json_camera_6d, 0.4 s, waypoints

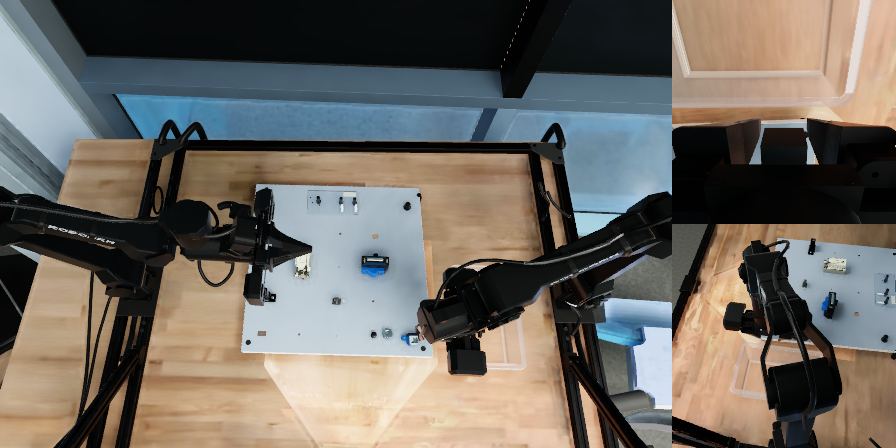R 221 199 914, -8 41 91, -4 91 -42, 42. Camera 1004, -1 -42 -91
{"arm": {"position": [0.221, 0.199, 0.914], "rotation": [0.996, 0.072, 0.057, -0.041, 0.907, -0.419], "gripper": 0.042}}

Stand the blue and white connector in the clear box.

{"arm": {"position": [0.156, 0.215, 0.930], "rotation": [0.996, 0.050, 0.073, -0.014, 0.907, -0.420], "gripper": 0.060}}
